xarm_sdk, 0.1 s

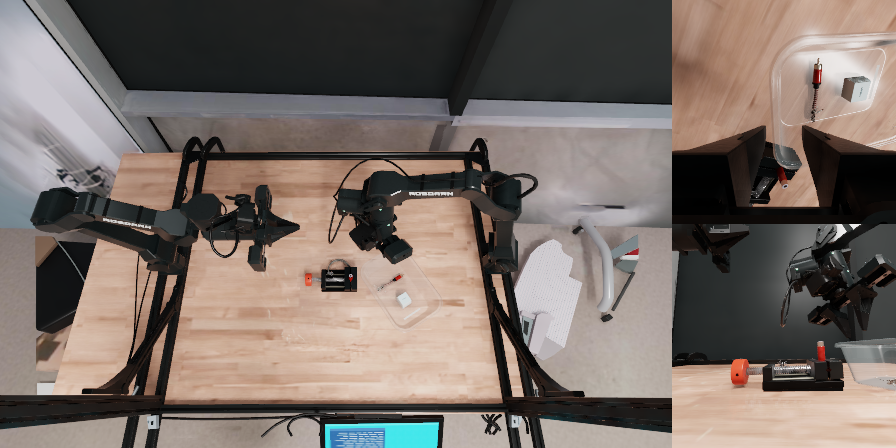R 329 -11 90, -8 31 -95, -49 82 31, 30. Camera 452 344 1028, 0 -42 -91, -100 -1 0
arm.set_servo_cartesian([329.2, -11.2, 90.3, 161.9, 4.8, -150.6])
arm.set_gripper_position(315)

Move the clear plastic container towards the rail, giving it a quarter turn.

arm.set_servo_cartesian([332.8, -14.2, 90.3, 160.3, 4.4, -150.7])
arm.set_gripper_position(368)
